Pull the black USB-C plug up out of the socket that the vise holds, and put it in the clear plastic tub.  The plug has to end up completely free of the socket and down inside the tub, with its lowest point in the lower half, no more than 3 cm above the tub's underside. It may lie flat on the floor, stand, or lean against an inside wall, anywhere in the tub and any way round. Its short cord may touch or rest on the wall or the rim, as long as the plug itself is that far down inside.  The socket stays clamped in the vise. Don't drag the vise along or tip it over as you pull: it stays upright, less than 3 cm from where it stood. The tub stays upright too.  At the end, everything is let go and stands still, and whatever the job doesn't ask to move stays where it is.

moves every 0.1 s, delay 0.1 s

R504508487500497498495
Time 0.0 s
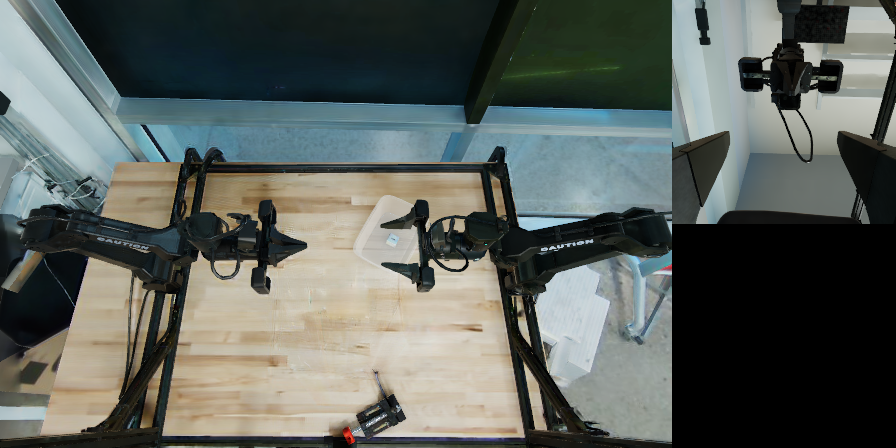C565 R520693325400495498502506400080

R507516475501495496495
R508518473501495495500
R508518474501495495494
R508519472501494495494
R509520469501494495500
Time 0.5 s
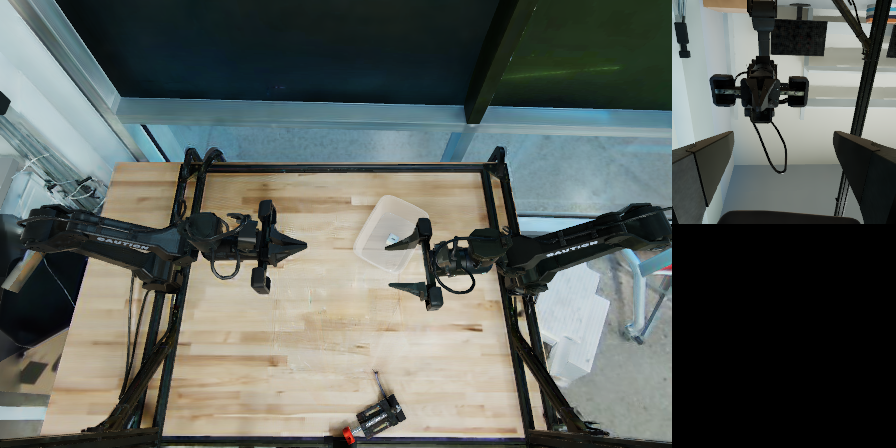C565 R524699314401501489511507401072

R509519469501494495494
R509520469501494495495
R509520469501494495500
R509521469500494495494
R509521470500494494494
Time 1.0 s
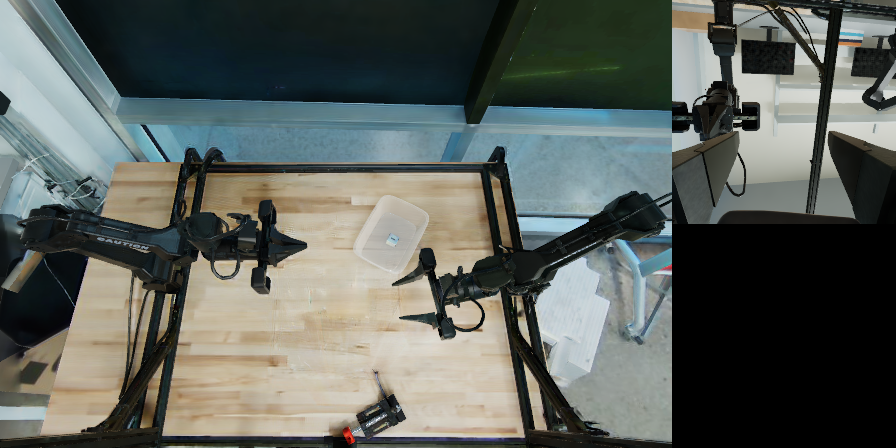C565 R529709298403509478523508403065

R509520469501494495500
R508521469501494495494
R508521470501494494495
R508521470501494494500
R508520469501494495494
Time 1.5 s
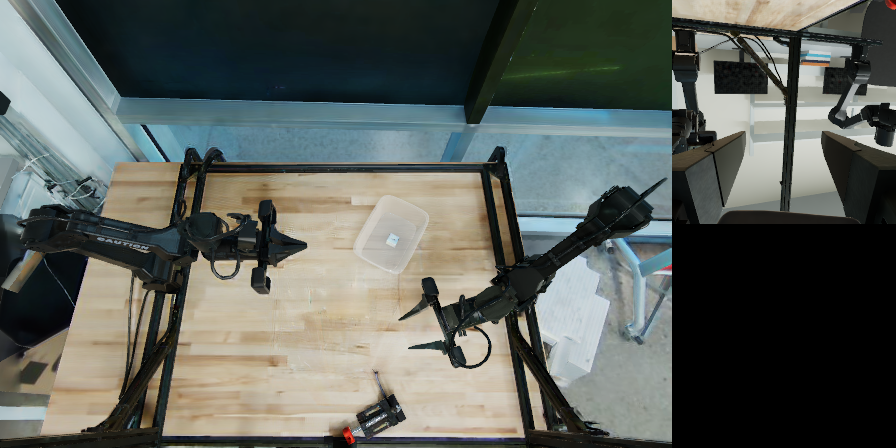C565 R534719282407519468534507406056

R508519468501494495494
R507520469501494495500
R506520469501494495494
R506519469500494495495
R505518471500495496500
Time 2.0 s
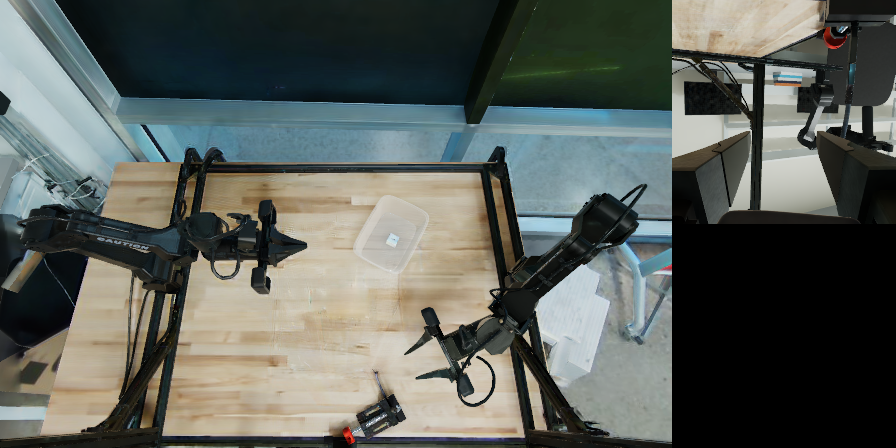C565 R538730267413528459544506411047

R504513481501496497500
R501510485501497498494
R499509485500498498494
R499509485
R499507488500499499500
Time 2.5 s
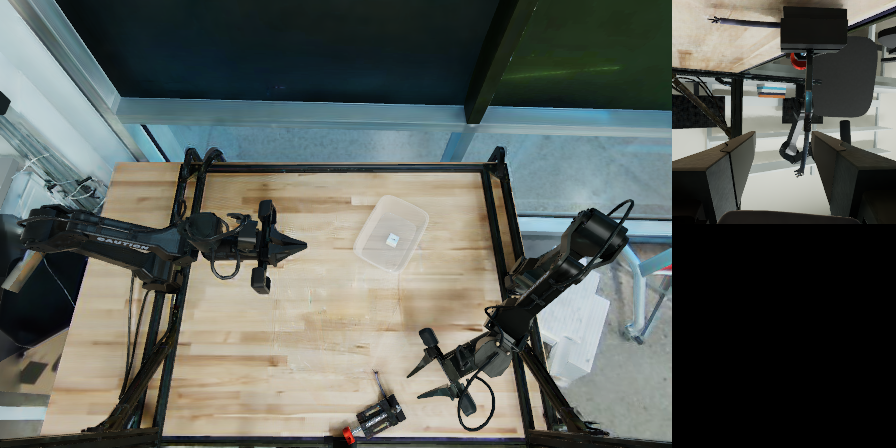C565 R540736257417532454549504413041

R499506491
R499505493500499499500
R499504494
R499503495
R499504495
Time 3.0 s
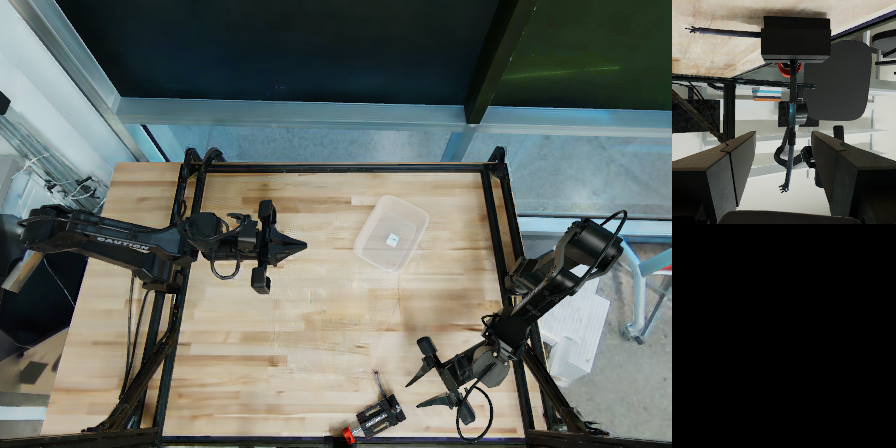C565 R539738253418533453551504414040

R500503494500499499500
R500504495
R499502497
hold
hold
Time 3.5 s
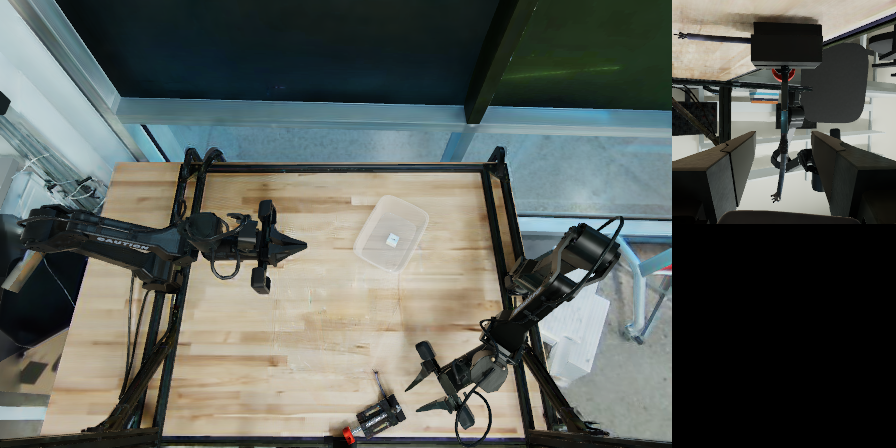C565 R539740251419534453552504414040

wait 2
R492502496500500500494
R486504491500500500494
R488503493
R491503494500500500494
R491503495500500500494
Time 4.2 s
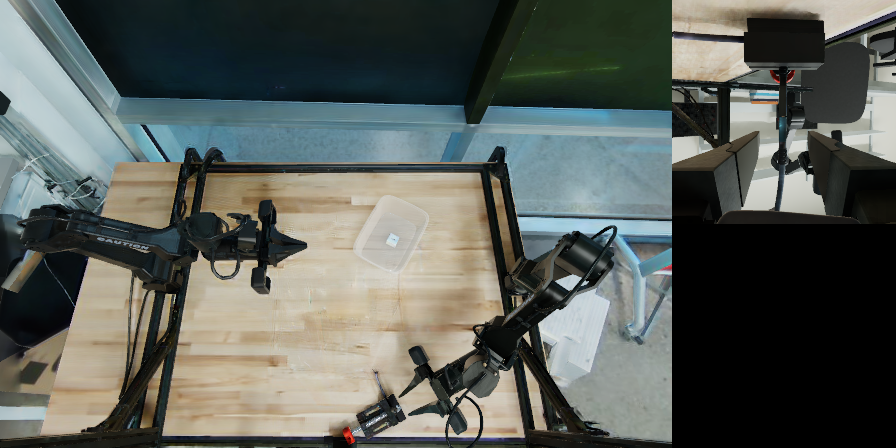C565 R535741249419534453551503414034

R490503495
R493503496
R495502497500500500494
R496502498500500500494
R495501497
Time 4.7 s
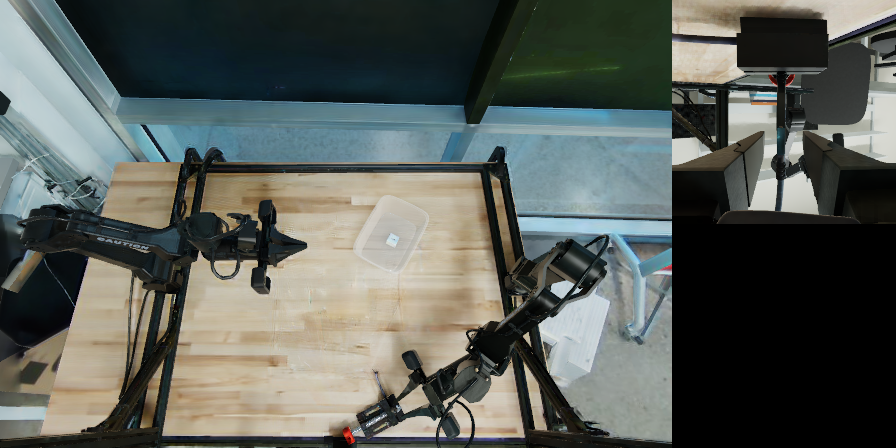C565 R531743247419534453551503414026

R495502497
R495502497
R497502499
R498500499500500500476
R499500500500500500476
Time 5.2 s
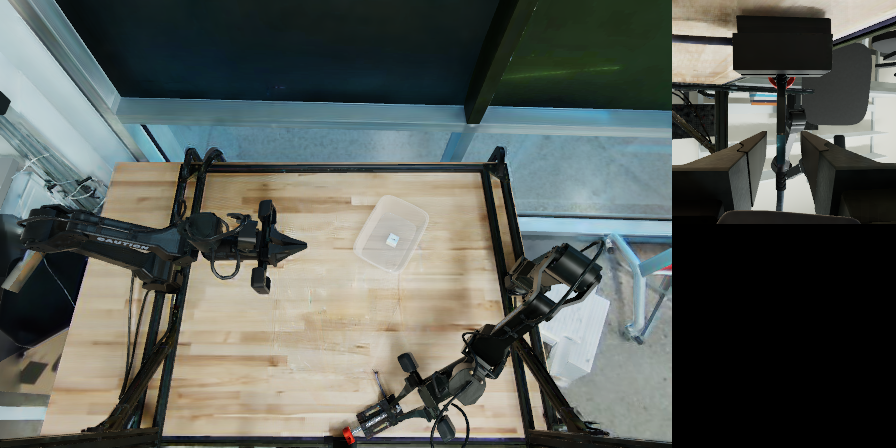C565 R529743246419534453551503414019

R500500500500500500487
R500500500500500500495
R500500500501500500495
R500500500500500500495
hold
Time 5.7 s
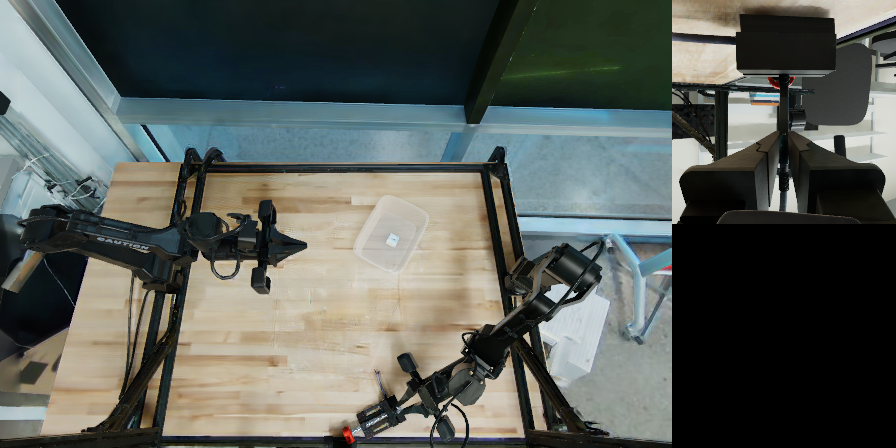C565 R529743246419534453551503414006

hold
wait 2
R500499500
R500497500
R500496500
R500496500
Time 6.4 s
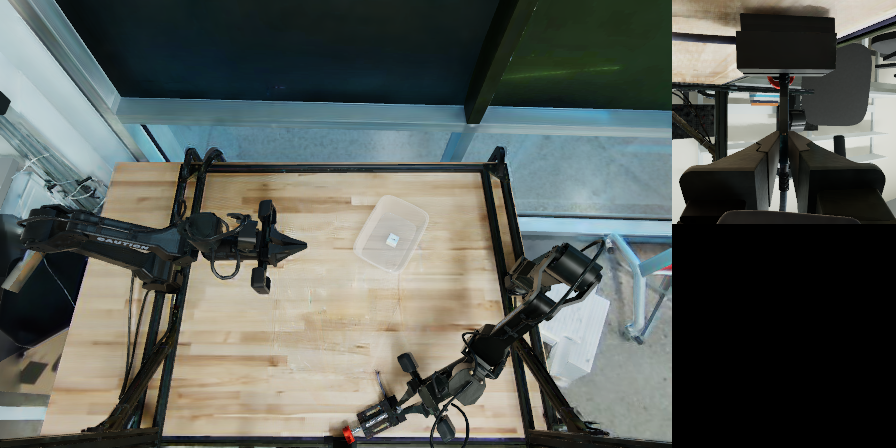C565 R529743246419534453551503414006

R500495500
R500495500
R499493500
R499492499
R499492499
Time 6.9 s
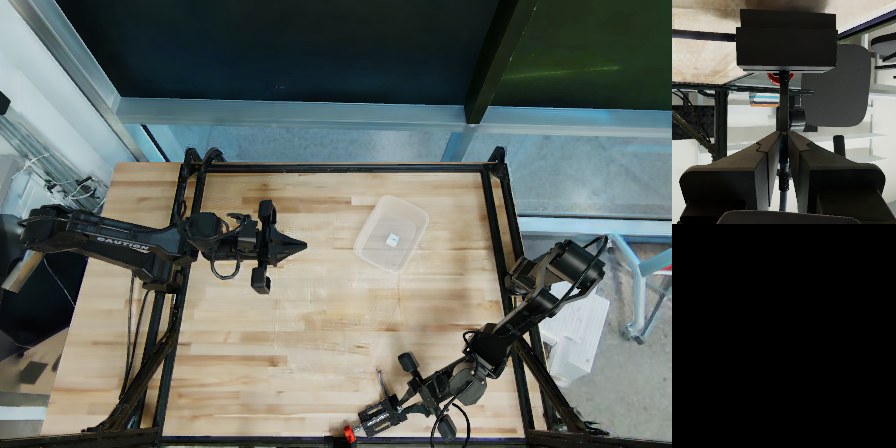C565 R530742246419535453551503414006

R499491499
R499489499
R500490499
R500495500
R500497500
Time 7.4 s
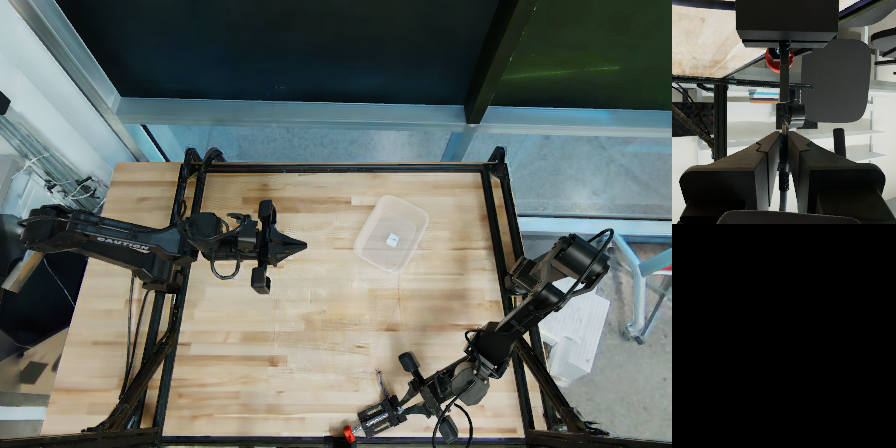C565 R529738245419534453551503414006

hold
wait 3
R500497515501502496495
R501493529502505491495
R501493531502505491495
R501494531502505491495
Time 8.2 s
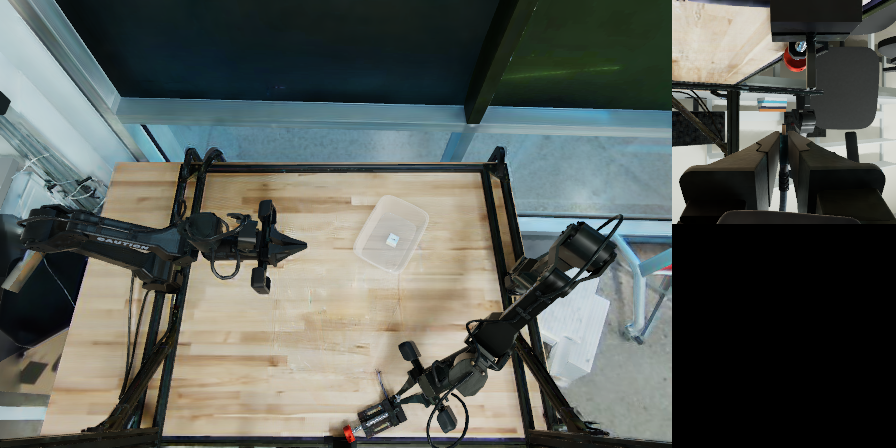C565 R529736253419540457548501412006

R501495534502506490495
R501496537502506489495
R500497522501504493495
R500498523501503493495
R501498530501504492495
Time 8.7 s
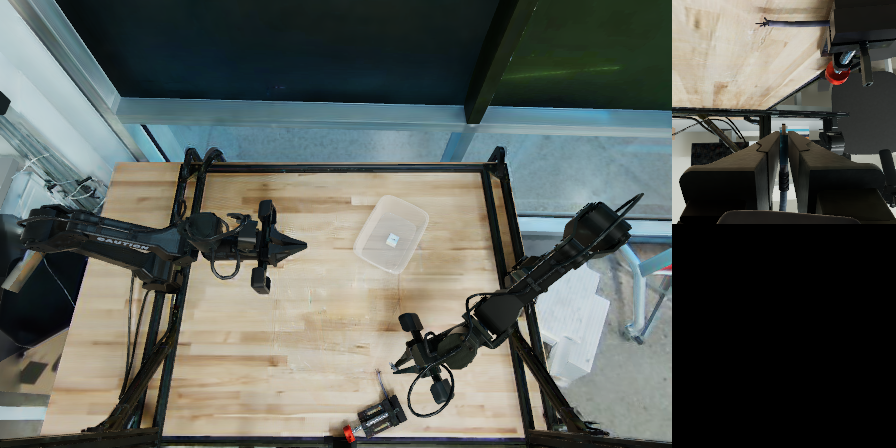C565 R529734267423554465540497408006

R501498538501506490495
R501499522501504494495
R501499522501504493495
R501500530502505491495
R500499538502506489495
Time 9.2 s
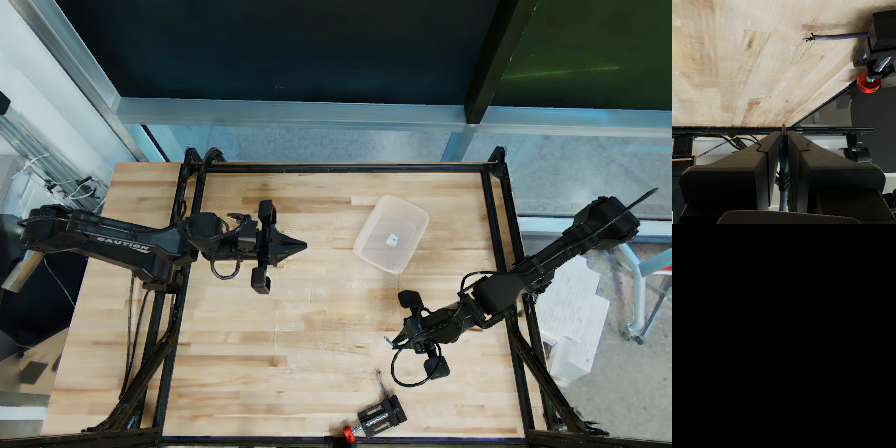C565 R530733282429565472531494405006

R500500522501503494495
R501500522501503494495
R501501529501504491495
R501501538502506489495
R501500522501503494495
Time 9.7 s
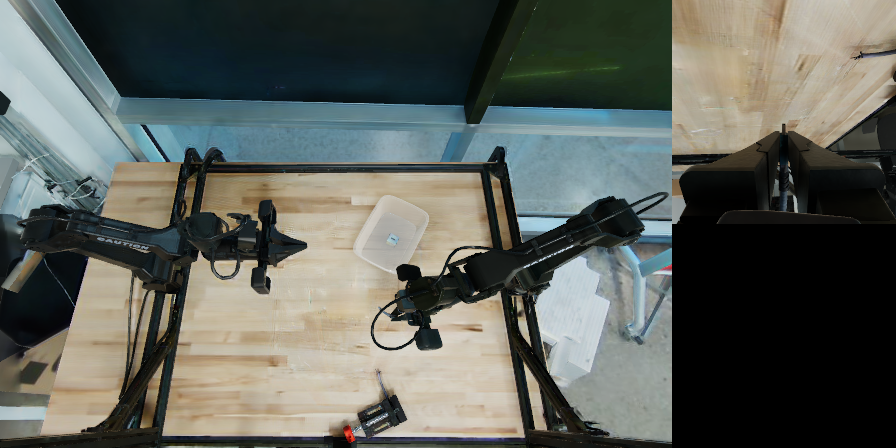C565 R530733297438576479522491403006

R501502522501504494495
R501503529501505491495
R501503538502506489495
R501502523501503494495
R500503523501503494495
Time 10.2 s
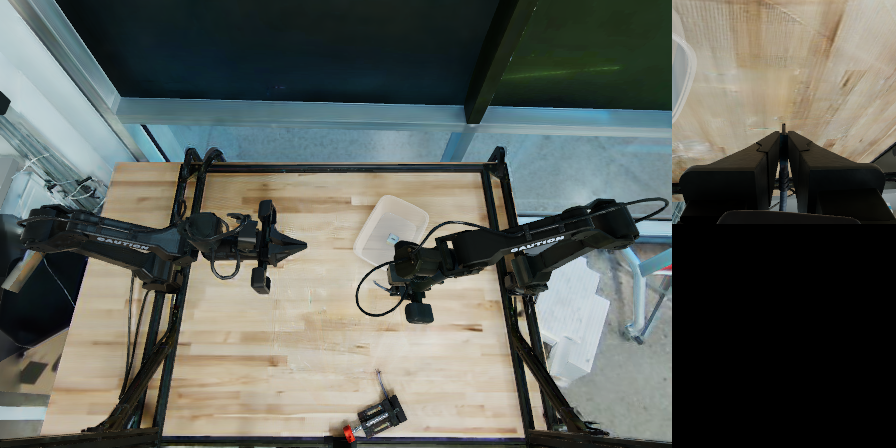C565 R531734311448584486513491401006

R501505529502504491495
R501505538502506489495
R501503521501503494495
R501505522501504494495
R501508528502504491495
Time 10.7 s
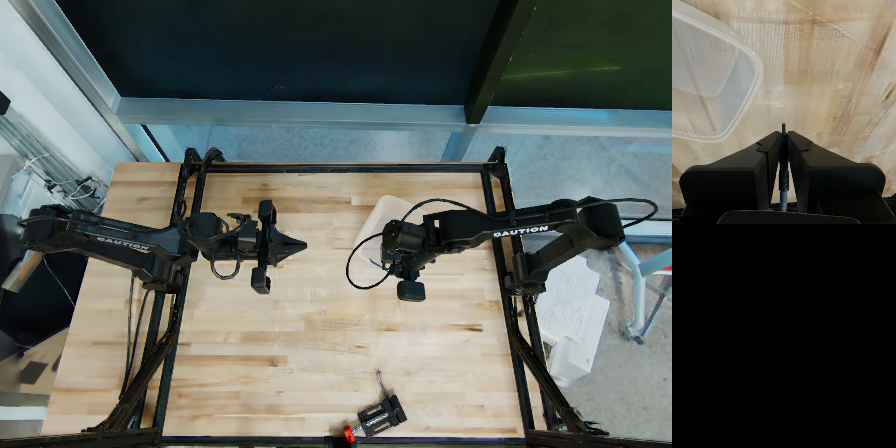C565 R531736324458590491505492400006

R501508534502506490495
R500506522501503493495
R500507517501503495495
R501509516501503495495
R501509515501503495495
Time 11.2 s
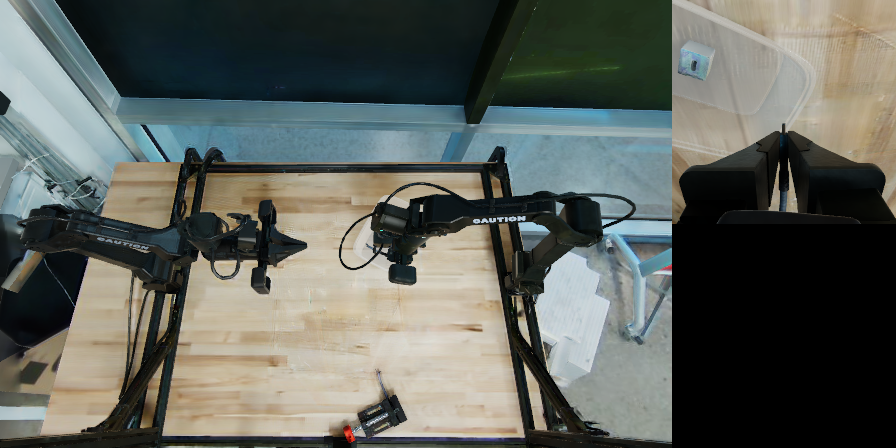C565 R531740336469595495497494400006

R501507512501502496495
R500506509501501496495
R500505508501501497495
R500504506500501498495
R500503505500501498495
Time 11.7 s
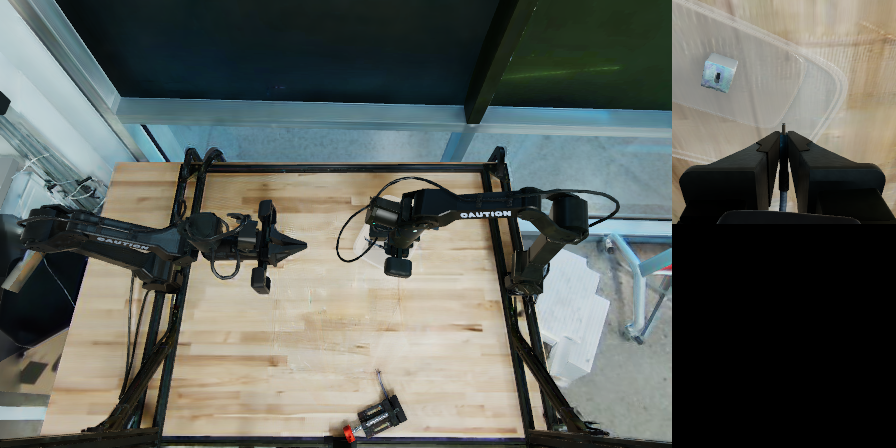C565 R532744341475597497494495400006

R500503505
R500503505501501498495
R501503505
R500502503
hold
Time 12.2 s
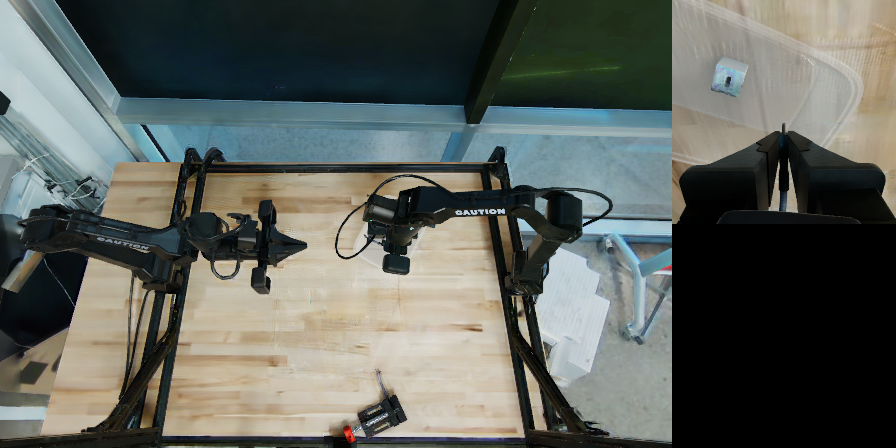C565 R532745343478598498492496400006

hold
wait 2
R502507502500508500495
R504514503500516500495
R503519502500520500495
R502521502500519499495
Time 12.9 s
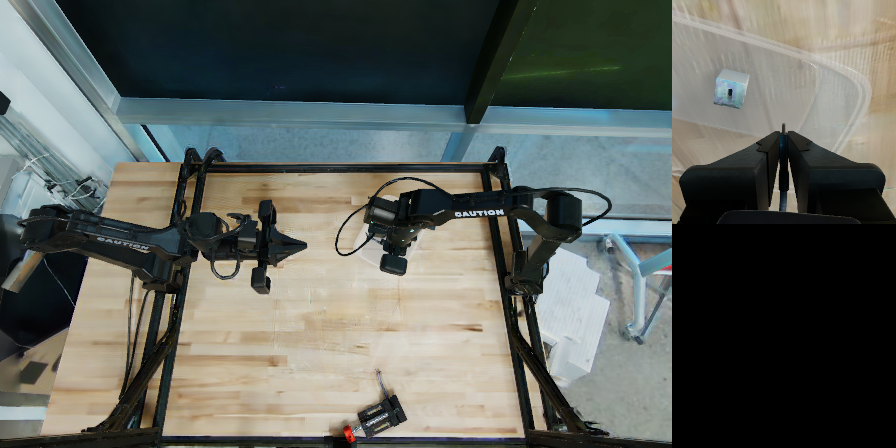C565 R532748344478598502479497402006

R501522501500511500495
R500519500500503500495
R500516500
R500512500
R501511500
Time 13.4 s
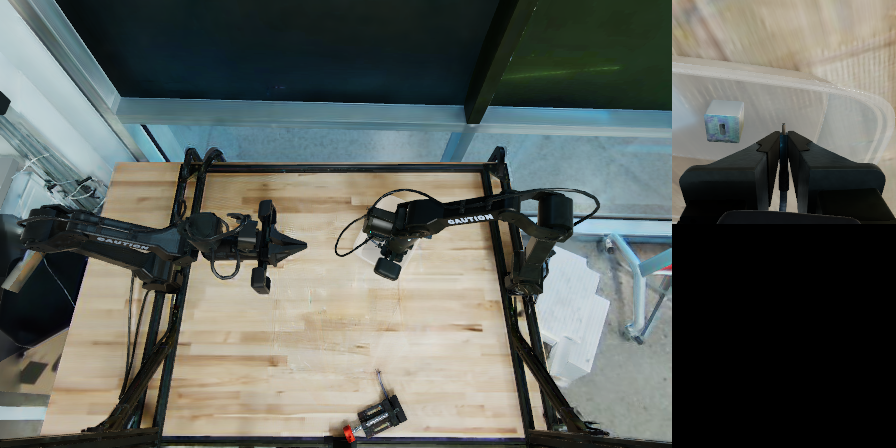C565 R532758344479598505466497406006

R500509500
R500507500
R500506500
R500507500
R500507500
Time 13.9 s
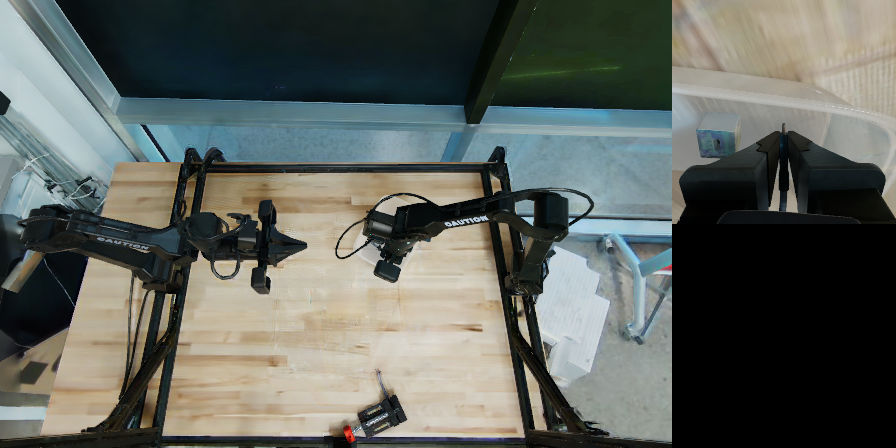C565 R533761344479598505466497406006

R500506500
R500503500
hold
hold
hold
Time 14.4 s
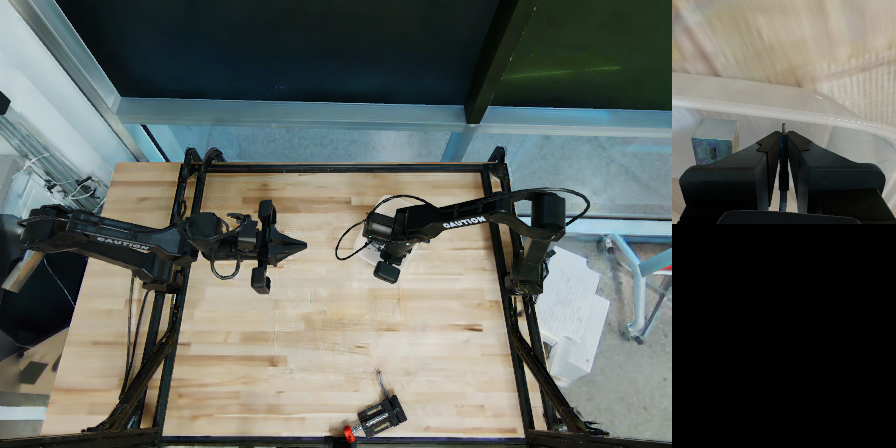C565 R533763344479598505466497406006

R500500500500500500515
R500500500500500500515
R500500500500500500512
hold
hold
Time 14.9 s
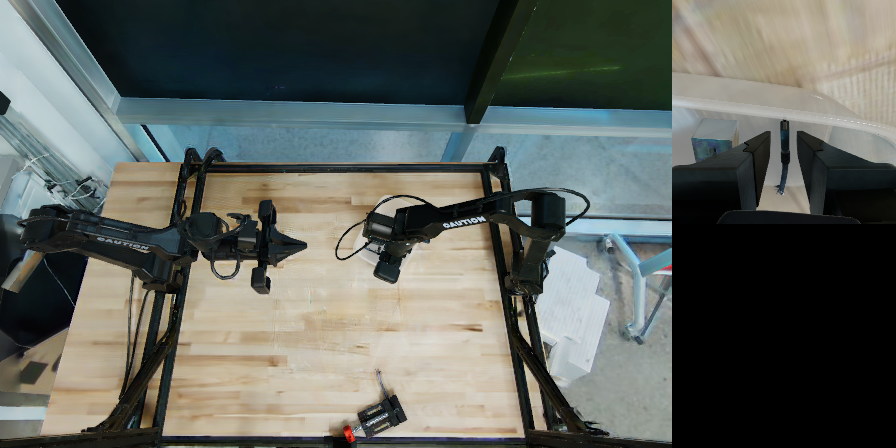C565 R533763344479598505466497406019

hold
hold
R502482499
R504465499
R510452496
R516449493
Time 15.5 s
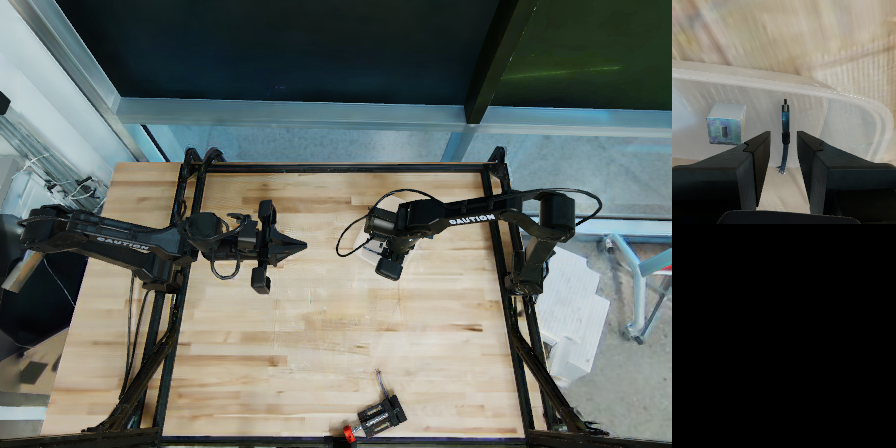C565 R534754344479598505466497406019

R527452489
R536459486
R525478490
R509493496
hold
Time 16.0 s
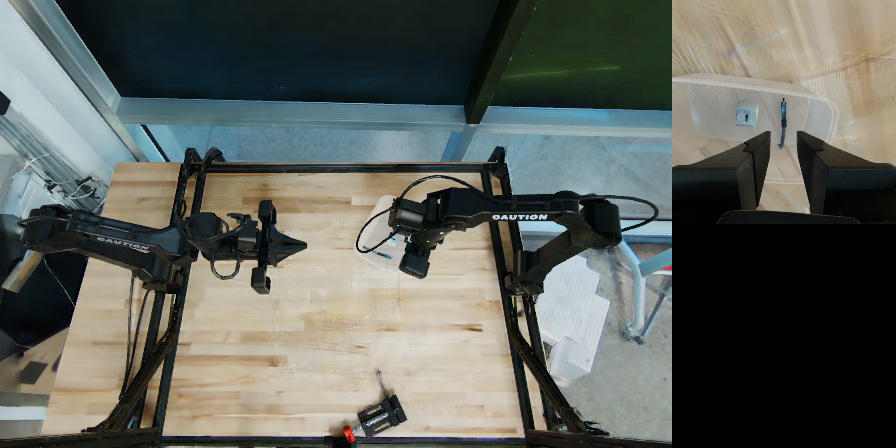C565 R545736339479598505467497406019

hold
hold
hold
hold
hold
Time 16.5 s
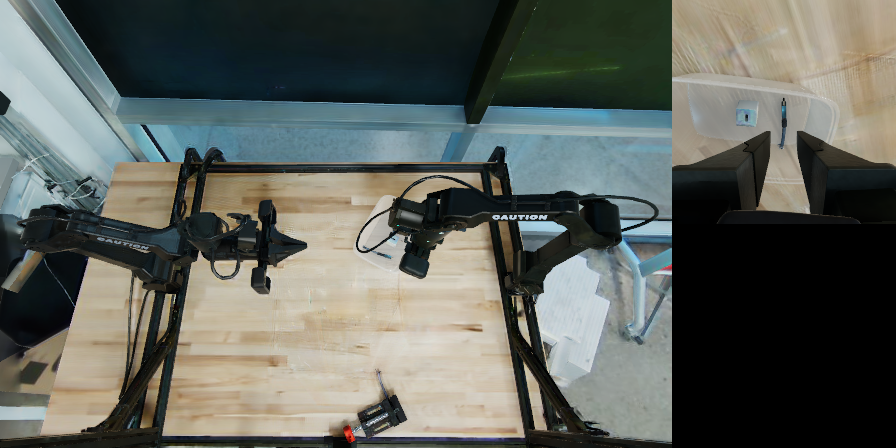C565 R545736339479598505467497406019

hold
hold
hold
hold
hold
